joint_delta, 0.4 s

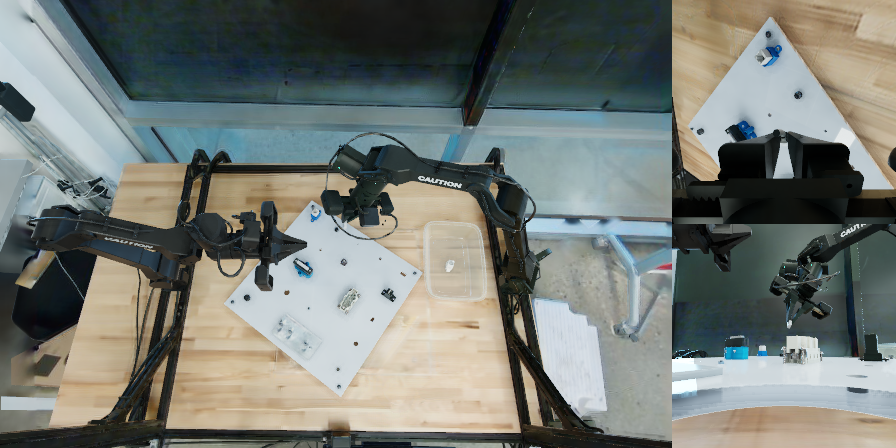R joints -23 117 102 -56 -19 -126, 450 -135 132, 40 19 -90, -87 -22 -44, 8. Camera 454 298 1027, 2 -42 -91, -100 -2 -2

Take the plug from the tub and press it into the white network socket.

R523519521580606407492
